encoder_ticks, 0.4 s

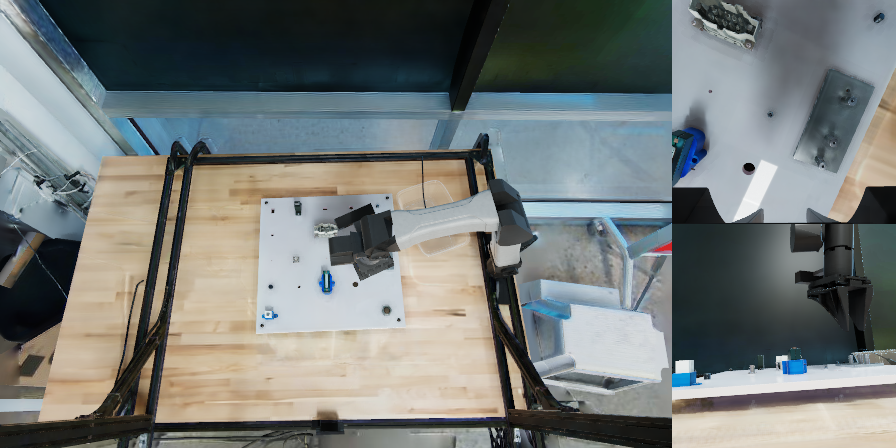R joints 5 109 93 -73 13 72, 346 34 109, 4 -22 -97, -92 -39 5, 37. Camera 432 317 1076, 0 -40 -92, -100 2 -1
2108,3286,3105,1217,2198,2865,37

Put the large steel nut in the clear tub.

2166,3274,3027,1275,2076,2838,38
